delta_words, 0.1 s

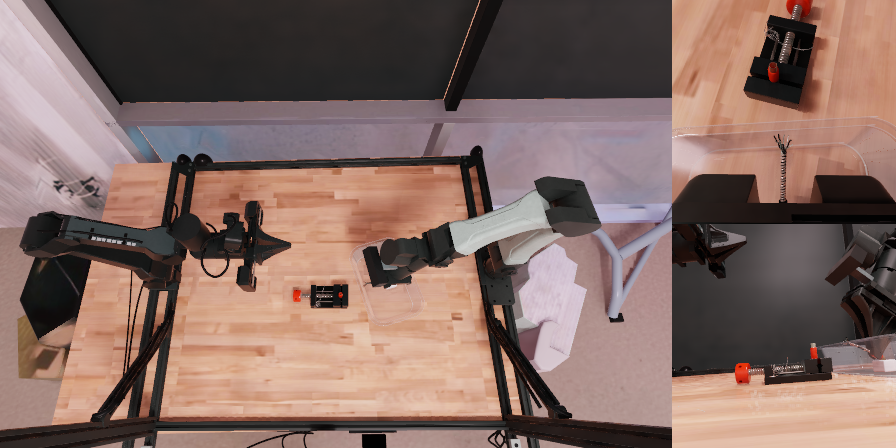R 140 1025 290, -53 84 -12, -23 -1 97, 8. Camera 1062, 1 91 41, 100 -1 0

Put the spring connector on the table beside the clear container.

R right 6 up 17 tipright 2 close 8
